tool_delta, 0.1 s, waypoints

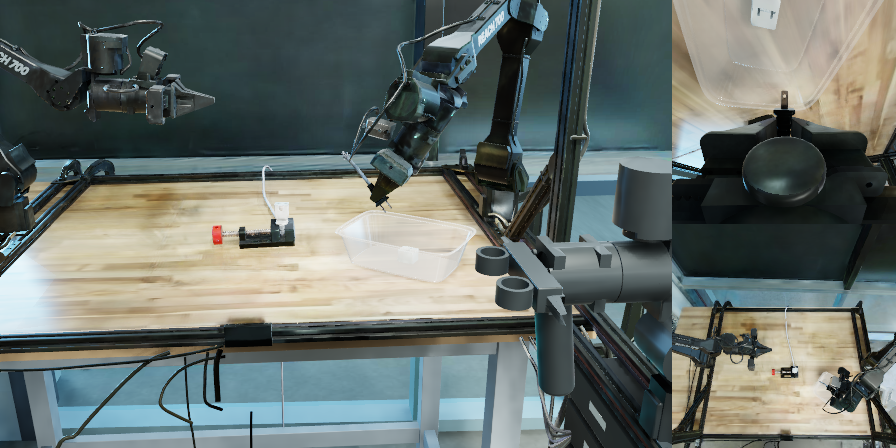R 67 341 1071, -53 84 10, -30 -7 -95, 13. Camera 461, 0 34 94, 100 1 0

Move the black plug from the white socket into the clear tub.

R517506493500503501487
